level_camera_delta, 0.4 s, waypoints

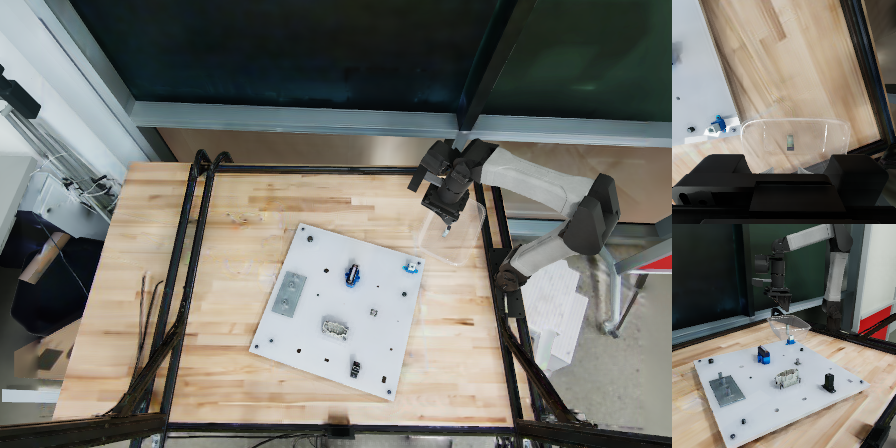R 320 881 434, -7 100 1, 48 2 88, 36. Camera 1012, 1 91 42, 100 -1 0

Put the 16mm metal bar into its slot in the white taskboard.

R521543507497500491500
